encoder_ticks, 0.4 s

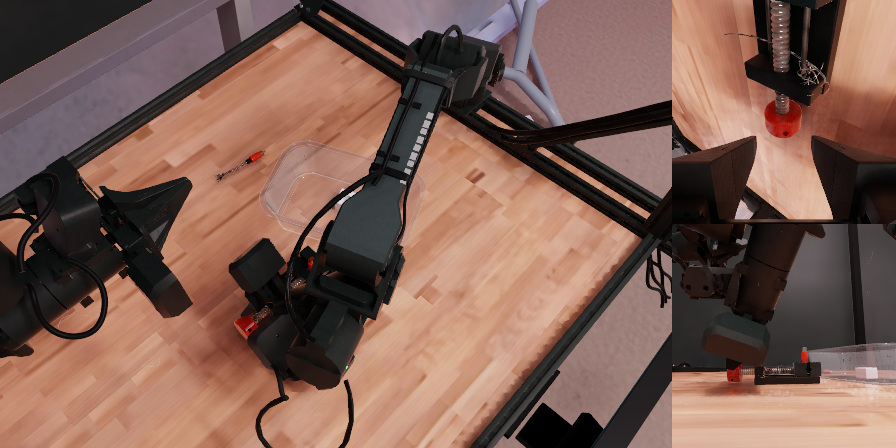R joints 20 143 122 -55 40 9, 531 73 46, 38 -55 -74, 2 80 -59, 42. Camera 684 355 735, -40 -39 -83, -70 72 0
2275,3674,3431,1417,2509,2146,42

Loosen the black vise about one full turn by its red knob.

2259,3663,3365,1492,2508,2125,43
